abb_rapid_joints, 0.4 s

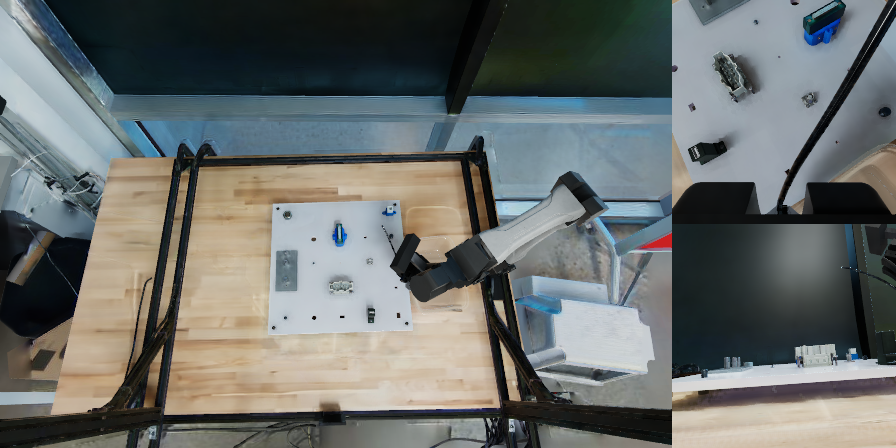R joints 26 72 51 -46 25 53, 253 80 102, 51 -22 -83, -50 -86 -8, 6. Camera 439 317 1078, 0 -39 -92, -100 2 -1
MoveAbsJ [26.3,72.4,51.4,-45.7,25.1,52.6], vmax, fine, tool0;
g_MoveTo 5.6;

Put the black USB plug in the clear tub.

MoveAbsJ [17.9,67.3,53.8,-58.8,17.0,67.0], vmax, fine, tool0;
g_MoveTo 0.0;
